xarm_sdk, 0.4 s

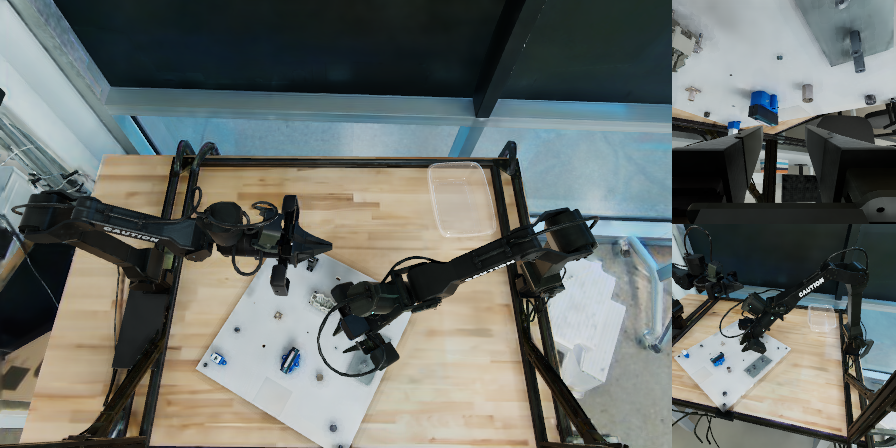R 460 154 120, 61 35 -71, -53 85 -2, 36. Camera 470 309 1029, 1 -43 -90, -100 -2 0
arm.set_servo_cartesian([460.1, 154.3, 120.3, -178.1, 44.5, -147.0])
arm.set_gripper_position(387)

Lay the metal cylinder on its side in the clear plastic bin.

arm.set_servo_cartesian([493.9, 211.2, 87.3, -180.3, 50.1, -156.4])
arm.set_gripper_position(388)
